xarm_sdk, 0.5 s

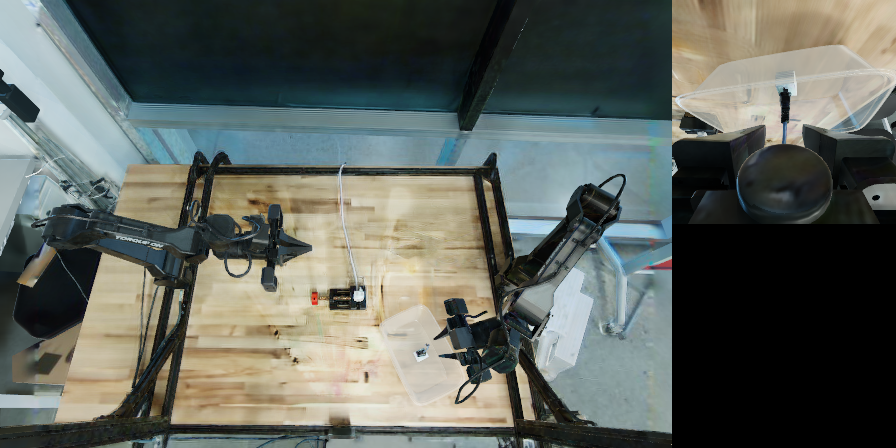R 221 185 95, 65 15 -75, -23 97 0, 36. Camera 474 306 1045, 1 -42 -91, -100 -2 0
arm.set_servo_cartesian([221.3, 184.7, 95.0, -179.9, 41.7, -166.9])
arm.set_gripper_position(383)

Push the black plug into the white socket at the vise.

arm.set_servo_cartesian([226.6, 185.0, 84.2, -179.5, 41.6, -166.6])
arm.set_gripper_position(378)
